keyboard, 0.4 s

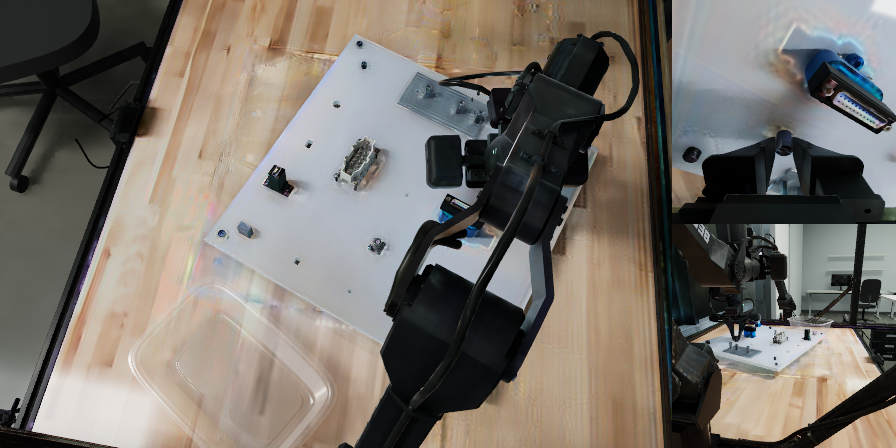R 202 663 358, -2 95 31, -100 -1 -2, 16. Camera 708, 1 92 40, 100 -1 0

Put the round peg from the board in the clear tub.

> r18 x16
